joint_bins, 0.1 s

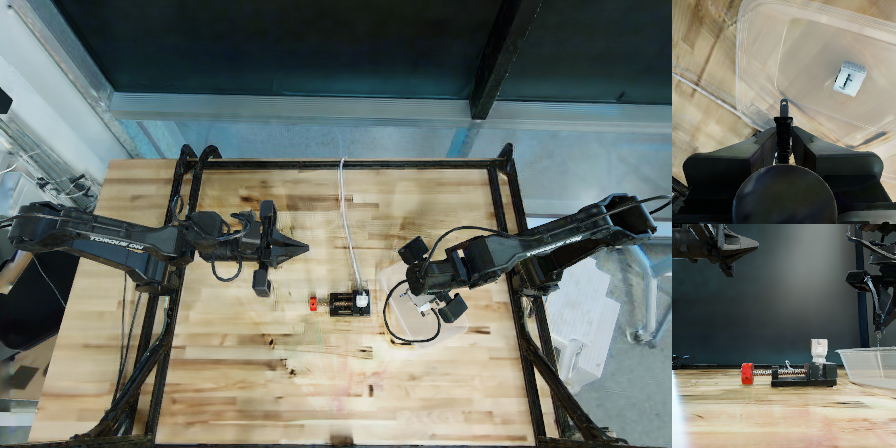R joints 13 80 55 -47 13 -28, 295 26 115, 34 -16 -93, -56 76 -34, 12. Camera 469 304 1018, 1 -43 -90, -100 -1 -1

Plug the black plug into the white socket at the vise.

128 128 127 135 127 143 0
